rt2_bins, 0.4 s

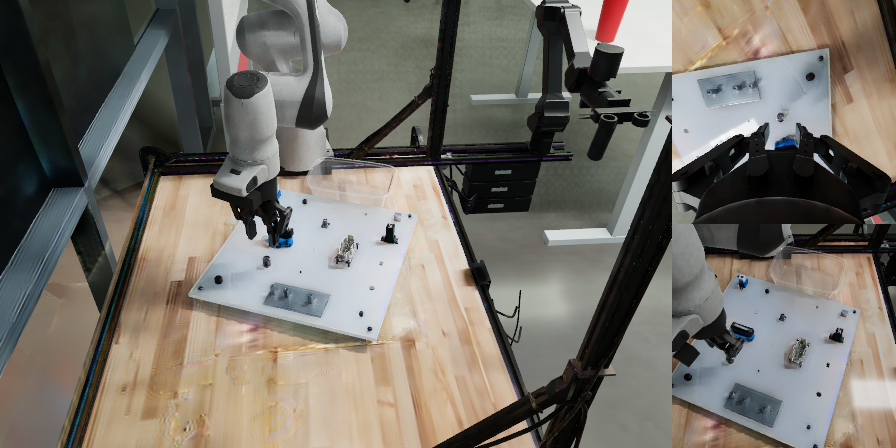R 423 -75 110, -1 -1 -100, -52 -86 1, 42. Camera 1304 16 845, -78 5 -63, 7 100 0

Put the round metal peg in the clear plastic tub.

0 128 128 129 128 129 127 130
